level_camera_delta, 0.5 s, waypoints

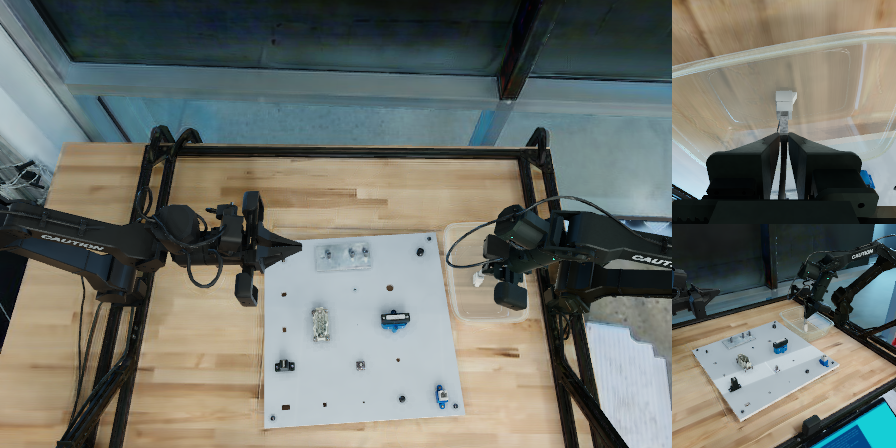R 313 955 348, -41 91 8, -19 0 -98, 8. Camera 1028, 0 90 43, 100 0 0

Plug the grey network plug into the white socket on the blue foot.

R484448465501495500492
